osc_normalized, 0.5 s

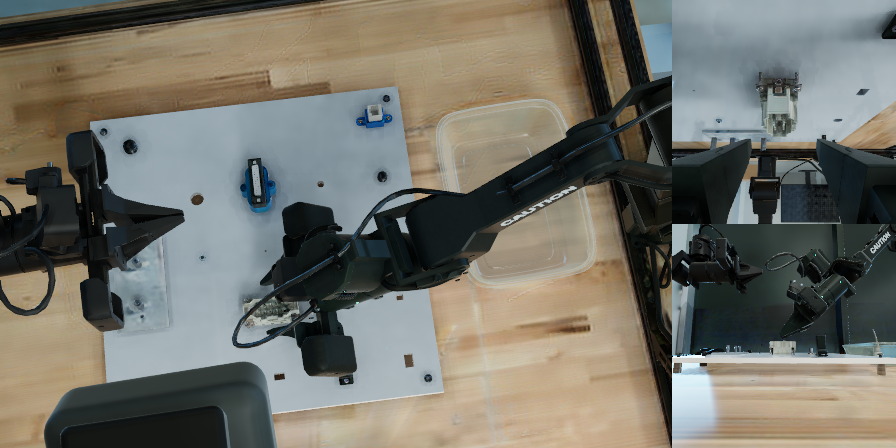R 463 54 82, 73 0 -68, 0 100 0, 53. Camera 432 325 1271, -4 -29 -96, -99 14 0

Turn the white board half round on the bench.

[0.075, -0.028, -0.205, -0.016, 0.000, -0.041, -0.29]
